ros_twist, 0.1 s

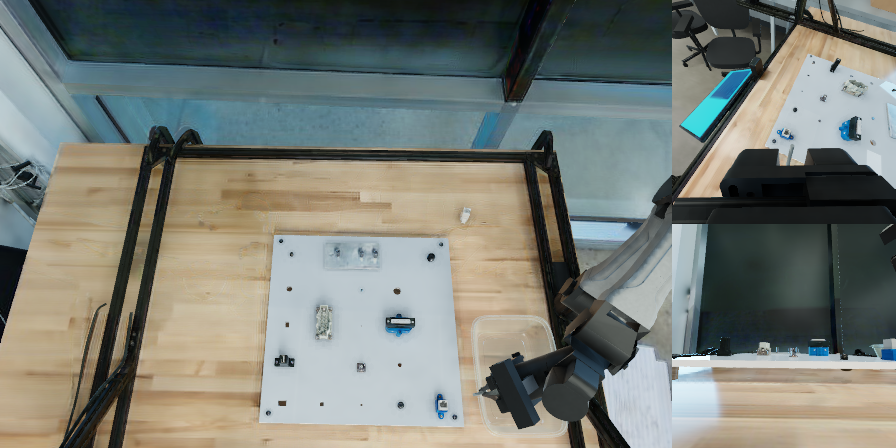R 214 181 110, 66 20 -73, 38 -92 9, 6. Camera 484 285 1009, 0 -42 -91, -100 -2 1

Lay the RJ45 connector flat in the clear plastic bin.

twist: {linear: {x: -0.063, y: -0.028, z: 0.004}, angular: {x: -0.20, y: 0.44, z: 0.36}}
gripper: {position: 0.000}
